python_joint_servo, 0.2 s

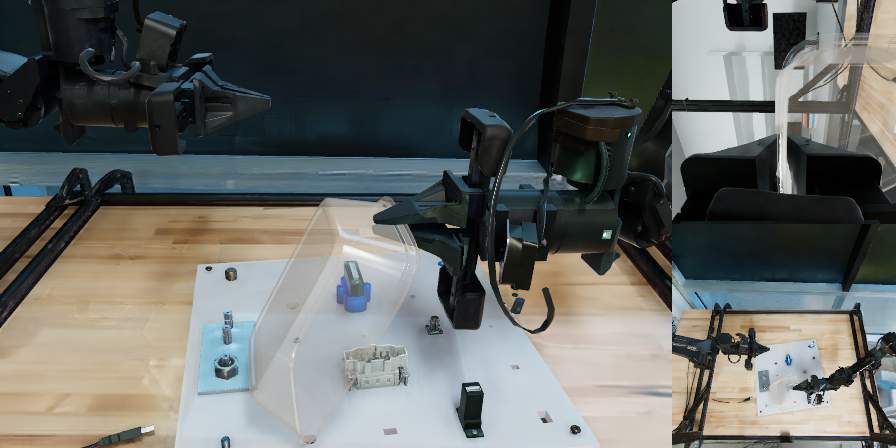R joints 29 95 33 66 22 -92, 421 155 225, 99 13 4, 4 1 -100, 5. Camera 464 643 464, 0 -90 -44, -100 0 0
arm.servo_j([0.505, 1.664, 0.585, 1.153, 0.376, -1.606])
arm.gripper.move(0.005)

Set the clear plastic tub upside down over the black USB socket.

arm.servo_j([0.516, 1.702, 0.559, 1.242, 0.385, -1.617])
arm.gripper.move(0.000)
